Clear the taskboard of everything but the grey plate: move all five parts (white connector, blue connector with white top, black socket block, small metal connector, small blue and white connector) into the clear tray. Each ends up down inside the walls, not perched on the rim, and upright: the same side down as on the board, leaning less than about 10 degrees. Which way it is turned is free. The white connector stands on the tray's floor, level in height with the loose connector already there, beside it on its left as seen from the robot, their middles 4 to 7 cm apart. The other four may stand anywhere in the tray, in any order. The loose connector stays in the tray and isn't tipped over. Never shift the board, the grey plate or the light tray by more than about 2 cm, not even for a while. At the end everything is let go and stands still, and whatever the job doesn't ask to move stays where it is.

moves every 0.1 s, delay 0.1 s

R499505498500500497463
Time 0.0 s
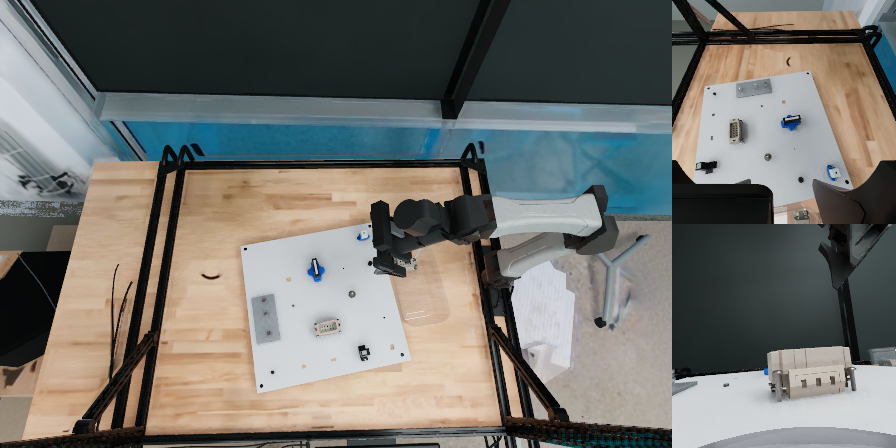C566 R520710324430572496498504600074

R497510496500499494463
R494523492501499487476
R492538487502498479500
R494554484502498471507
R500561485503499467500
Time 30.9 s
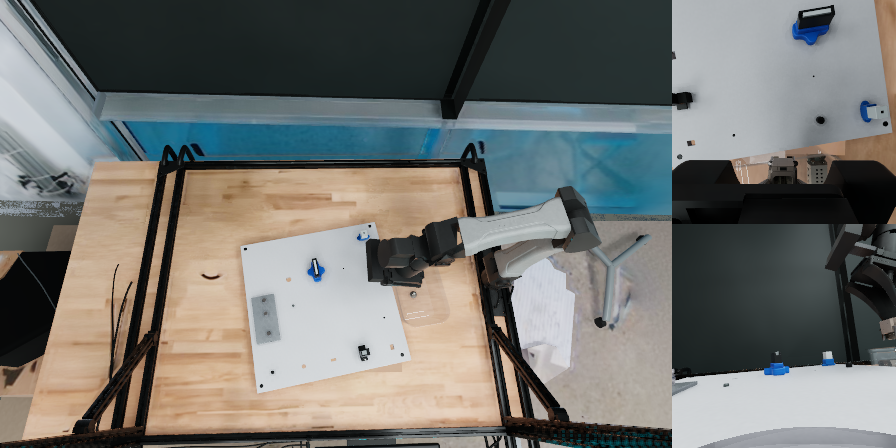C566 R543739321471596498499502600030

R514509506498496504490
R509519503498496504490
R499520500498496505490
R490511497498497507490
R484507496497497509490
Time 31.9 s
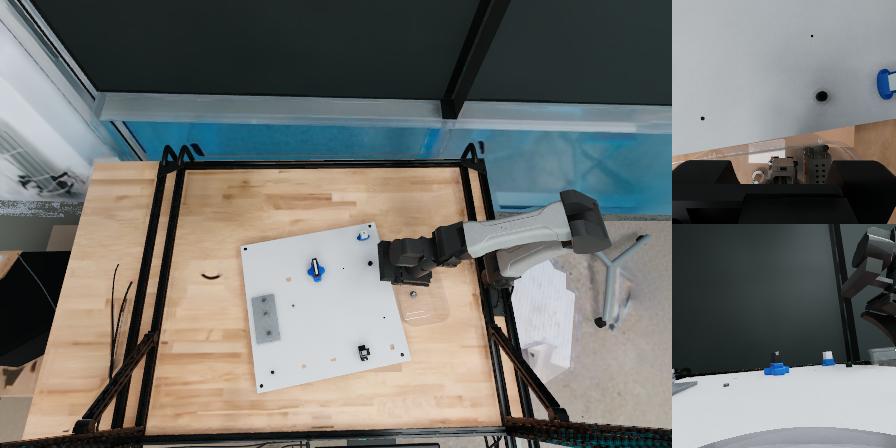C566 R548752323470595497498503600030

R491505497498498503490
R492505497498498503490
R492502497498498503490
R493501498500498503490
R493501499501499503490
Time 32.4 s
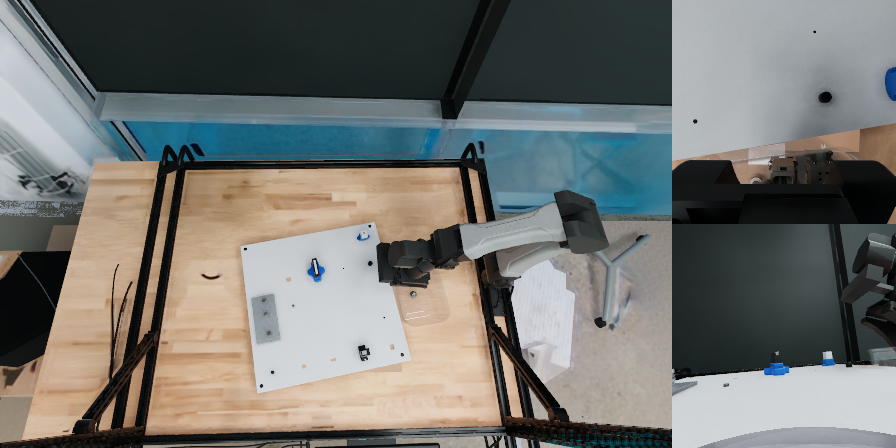C566 R548755323470595497498503600030

R493501498501499503490
R494499499
R494498499
R494498499
R495498499
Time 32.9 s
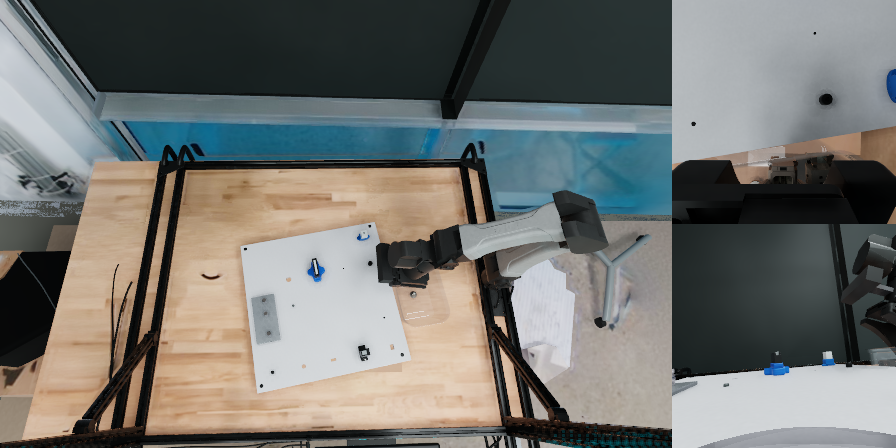C566 R547756323469595497498503600030

R495498499
R496498499
R497498499
R497498499
R498498500
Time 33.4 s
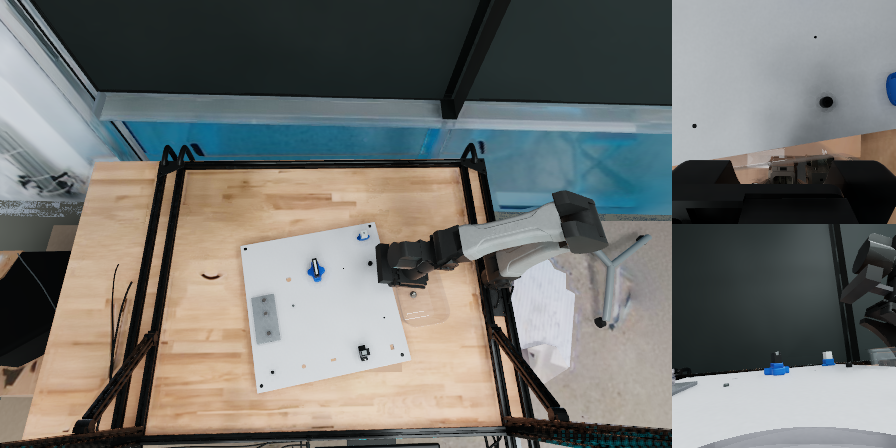C566 R546756323468595497497502600030

R498498500
R498498500
R498498500
R498498500
R498498500
R498498500
R498498500
R498498500
R498498500500500501514
R498498500500500501511
R499498500500500500509
hold
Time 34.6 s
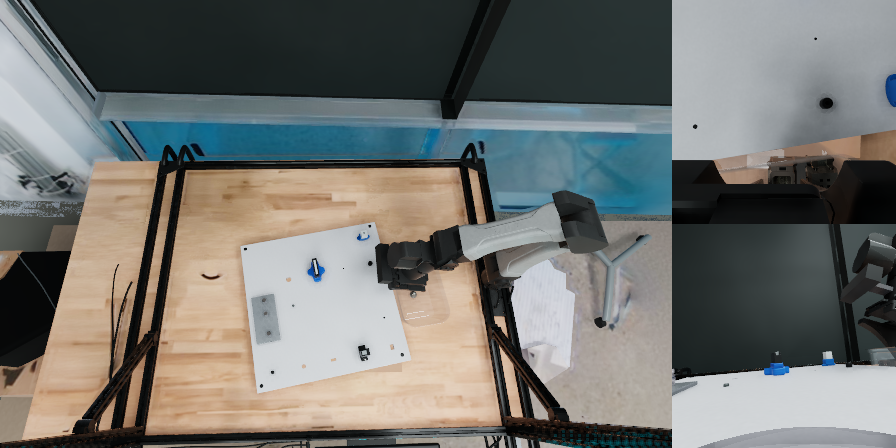C566 R546755323467594497497502600039

hold
R502501500
R503501500
R503495500
R504489500
R502473500
R502460501
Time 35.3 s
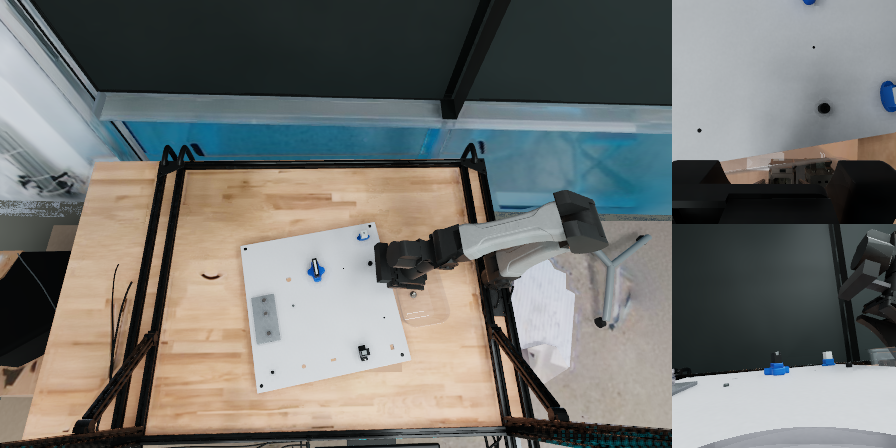C566 R544753323466594497497502600039

R488455503500499500528
R478457505500498500528
R472474507500497499515
R471492508500496497500
R474504508499495495500
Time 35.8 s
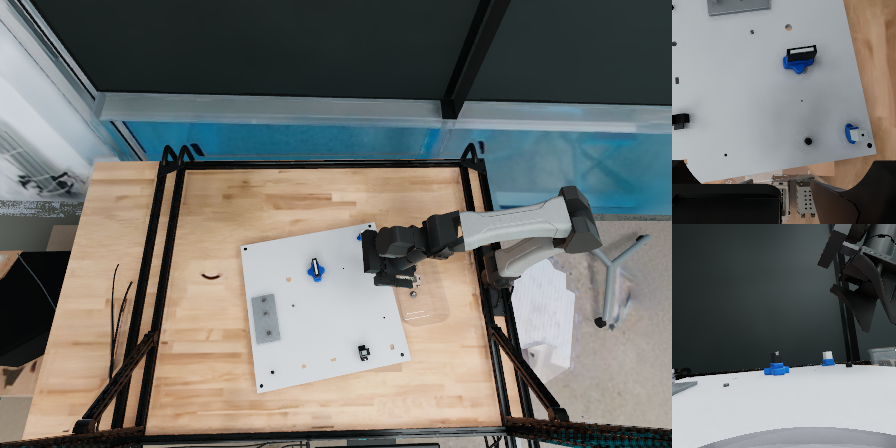C566 R530736324459591498496501600067

R483505505499495496500
R477501504498495499500
R471499503497494501500
R462499504497494502500
R469501503497495502500
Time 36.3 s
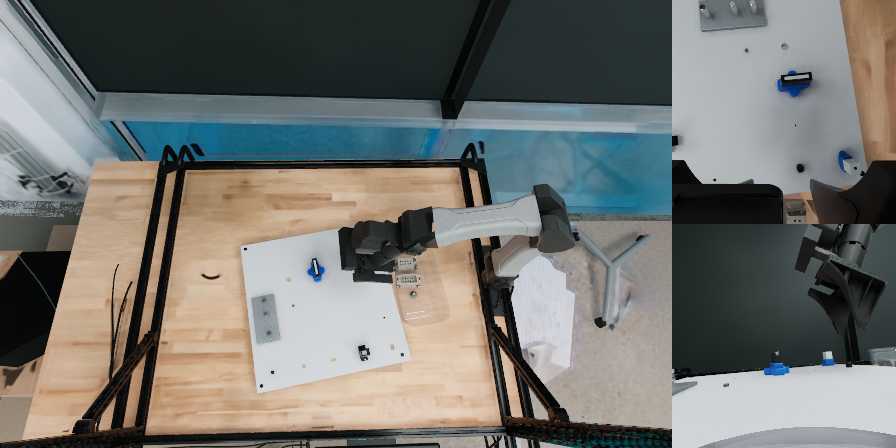C566 R518737326460592497492500600067

R468500503497494503500
R464500503497494504500
R458499504497494505500
R464500504497495504500
R470500503498495504500
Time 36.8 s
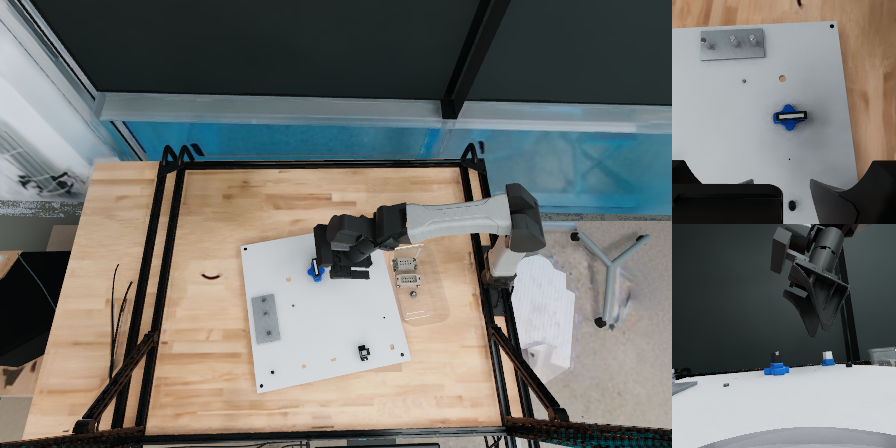C566 R504736328457590494487500599067

R475500503498495503500
R478501502498495503500
R482502503497496502500
R486503503497497502500
R487503503497497501500
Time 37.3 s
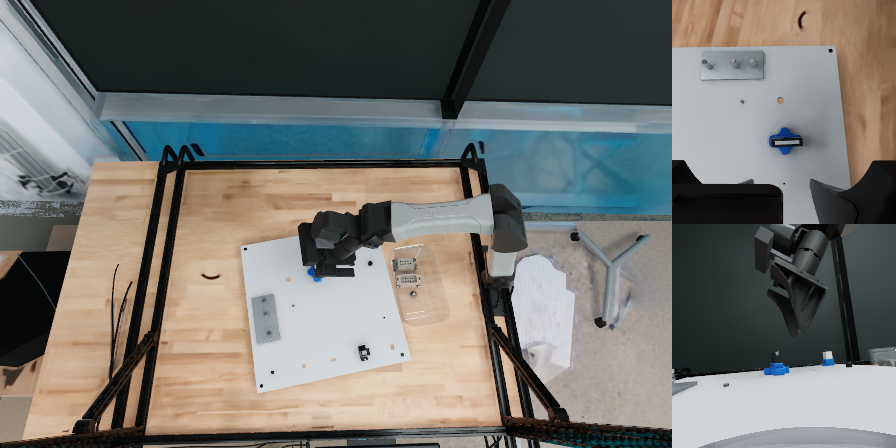C566 R496736329454589492484500599067

R488502502498497501500
R488502502498497501500
R490503502498497501500
R492504501498498500500
R495505502498498500500
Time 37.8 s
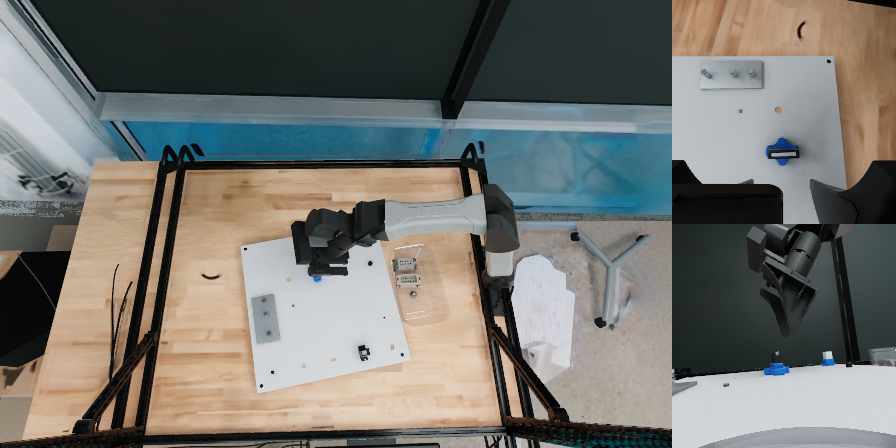C566 R492735329453588492483500598067

R497504502498498500500
R498504502498498500500
R498504501497498500500
R498504501497499500500
R498504501
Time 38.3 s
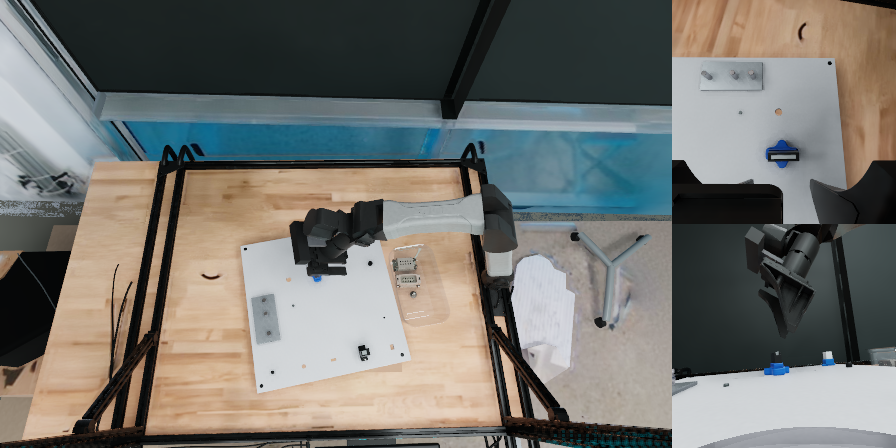C566 R492736329453588490482501598067

R498503500
R499501499
hold
hold
hold
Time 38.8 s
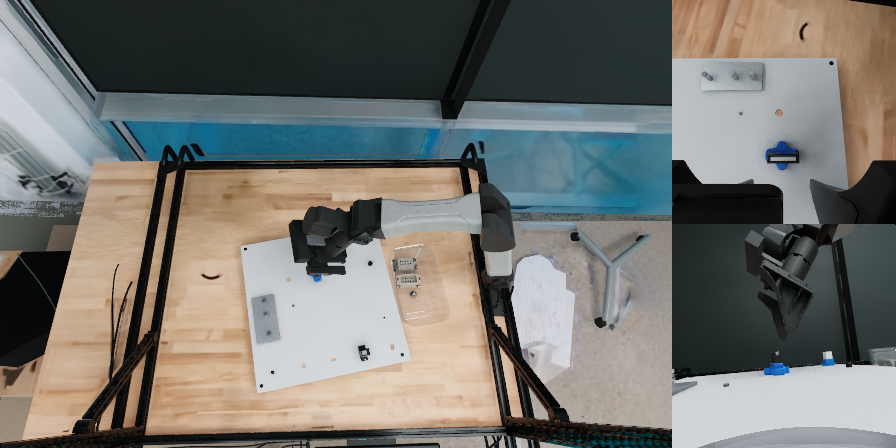C566 R491736329452587489481502598067

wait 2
R498505500
R496510500
R492517499500499499500
R490522498
R490522498
R492516498
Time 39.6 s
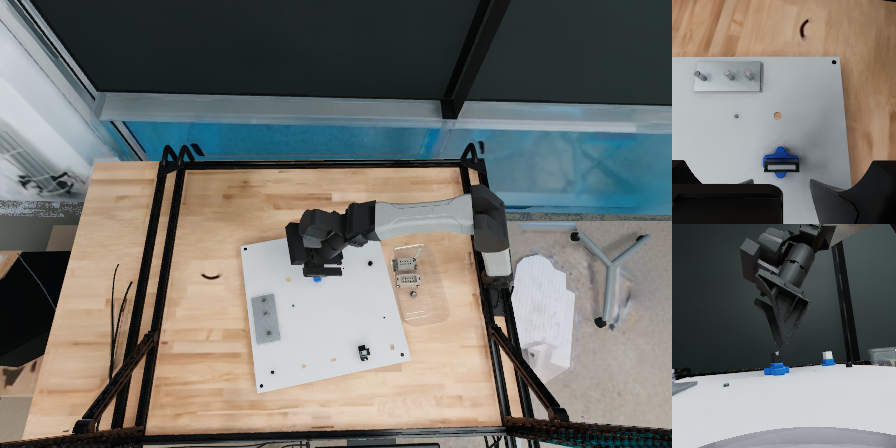C566 R489742329454588489481503598067

R492510497
R492507497
R493509496
R494510496
R495510496
